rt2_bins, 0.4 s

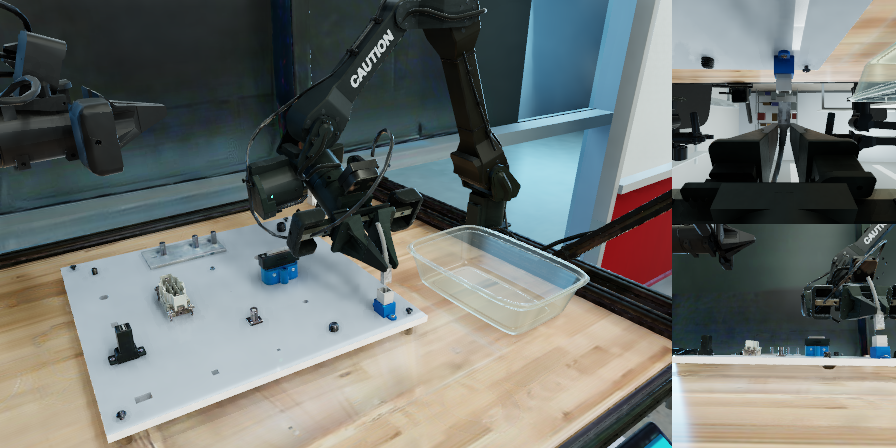R 323 116 101, 5 91 -41, -100 5 0, 12. Camera 699 557 402, -52 -76 -40, -83 56 0

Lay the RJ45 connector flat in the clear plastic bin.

0 116 128 132 113 129 128 255
